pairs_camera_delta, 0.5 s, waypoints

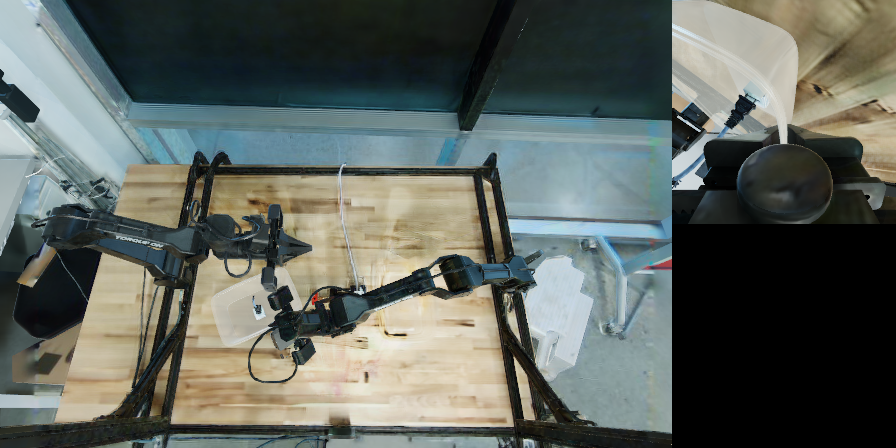R -160 260 962, -75 22 62, 37 92 12, 5. Camera 1045, 0 -42 -91

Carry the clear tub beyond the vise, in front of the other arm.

position x=-1 y=-6 z=+13 rotation rx=+0.3 ry=-0.2 rz=-0.2 grip=-5
